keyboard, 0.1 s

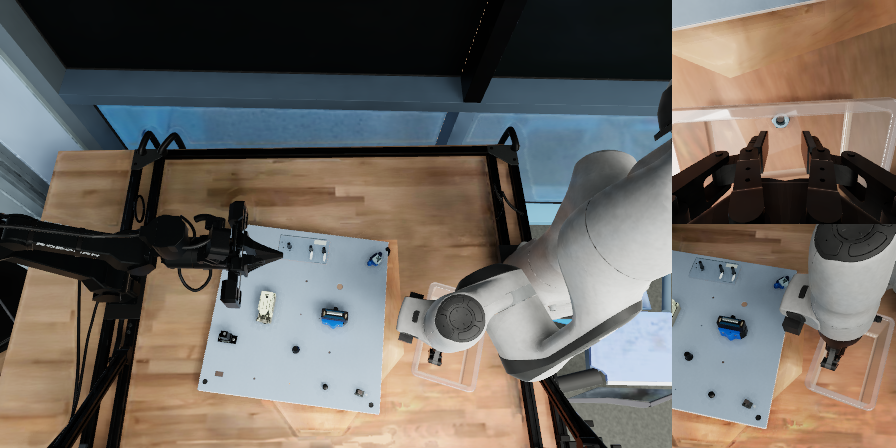R 225 1003 184, 12 99 11, 29 -15 95, 31. Camera 1070, 1 92 40, 100 -1 0

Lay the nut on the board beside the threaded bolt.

> f6 j1
